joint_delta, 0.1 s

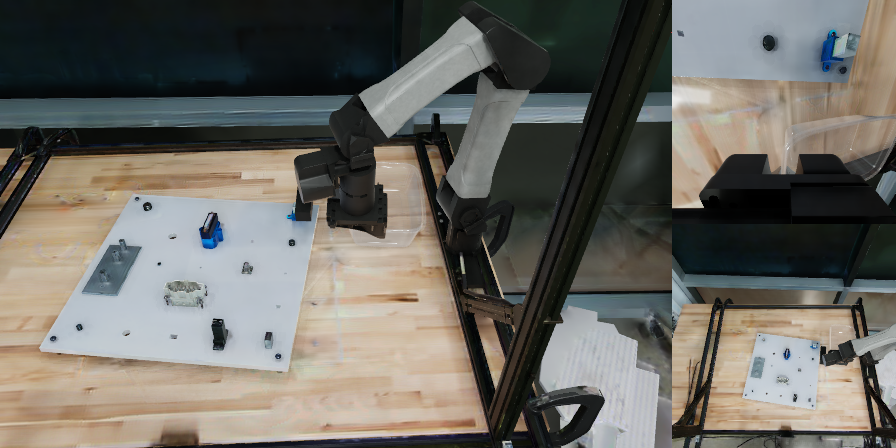R joints 12 81 47 -62 14 18, 152 4 58, -4 -26 -97, -9 -96 26, 6. Camera 260 744 727, -3 -75 -66, -100 4 0

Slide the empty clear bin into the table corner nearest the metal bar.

R594532530484481610495
